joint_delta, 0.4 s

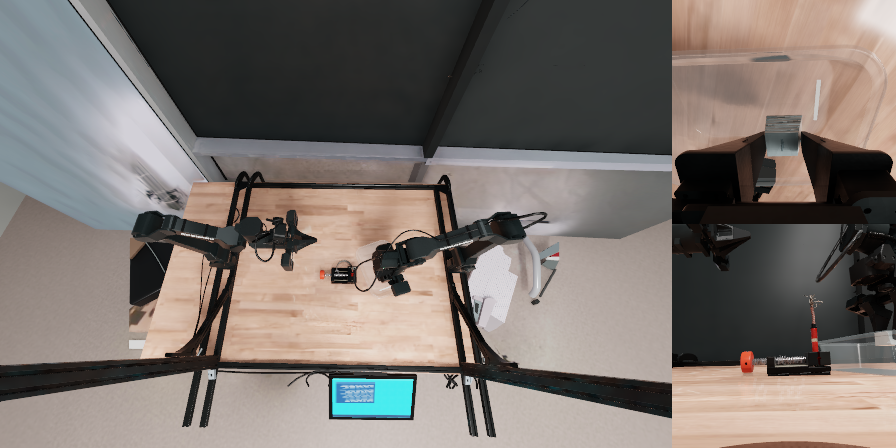R joints 9 86 50 -39 -3 -9, 289 57 64, 24 9 -97, -33 95 0, 29. Camera 460 315 1058, 2 -42 -91, -100 -3 -1

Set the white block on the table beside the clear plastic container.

R560476557417509560471
